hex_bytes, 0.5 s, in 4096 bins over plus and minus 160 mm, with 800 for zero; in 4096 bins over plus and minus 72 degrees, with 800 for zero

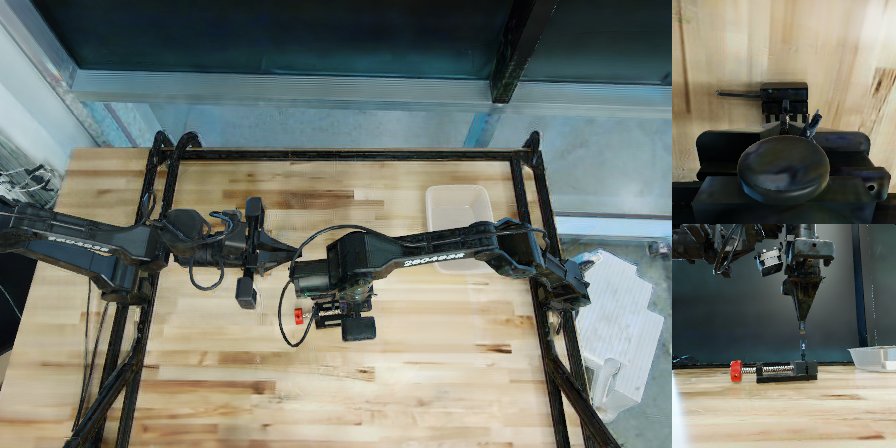R 26 909 260, -1 100 4, 8 4 -100, 7. Camera 1027, -1 91 42, 100 1 0

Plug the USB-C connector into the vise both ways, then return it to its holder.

81080886A7F0816800FFF
